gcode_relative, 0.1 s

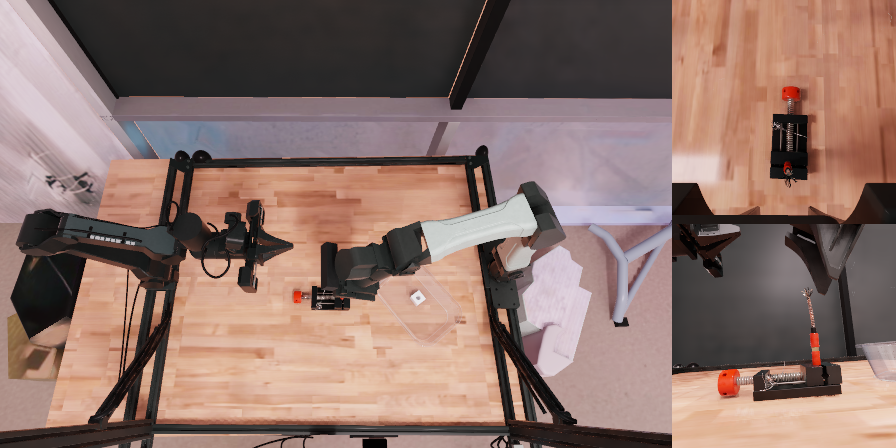R 398 74 149, 48 1 -88, 1 -100 -1, 42. Camera 461 319 1074, -2 -40 -92, -100 1 2

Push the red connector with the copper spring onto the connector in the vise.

G91 G1 X0.1 Y-0.1 Z-0.5 A0.0 B0.0 C0.0 S41.4
